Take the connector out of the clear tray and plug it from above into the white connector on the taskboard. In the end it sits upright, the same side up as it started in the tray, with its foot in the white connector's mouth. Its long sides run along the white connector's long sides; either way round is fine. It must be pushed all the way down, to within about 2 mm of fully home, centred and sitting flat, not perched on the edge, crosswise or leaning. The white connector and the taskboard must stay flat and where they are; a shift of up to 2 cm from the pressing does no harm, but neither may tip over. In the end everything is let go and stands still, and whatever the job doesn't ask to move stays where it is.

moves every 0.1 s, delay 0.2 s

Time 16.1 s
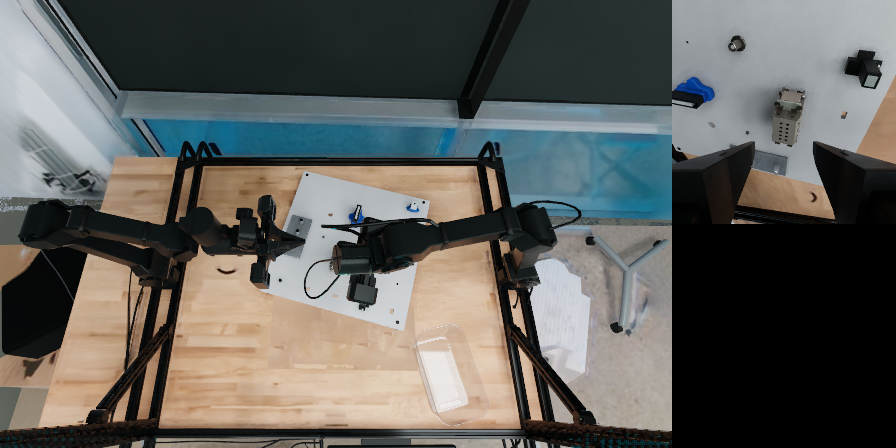C565 R512722325474594523481519404047

hold
hold
hold
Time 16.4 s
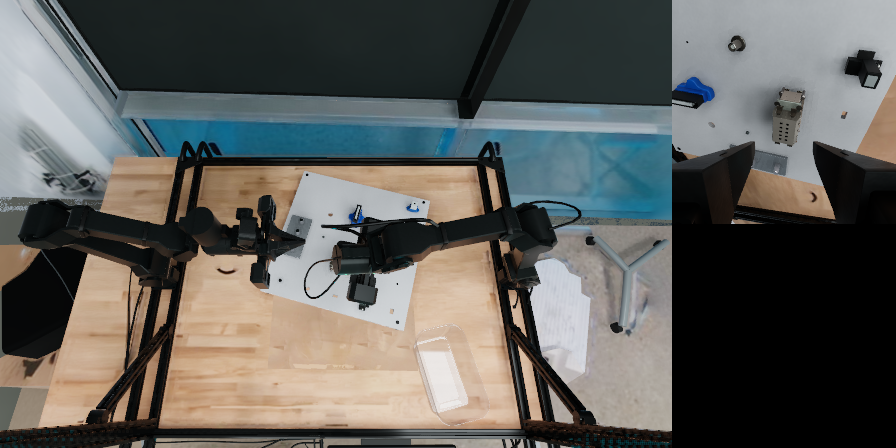C565 R512722325474594523481519404047

done
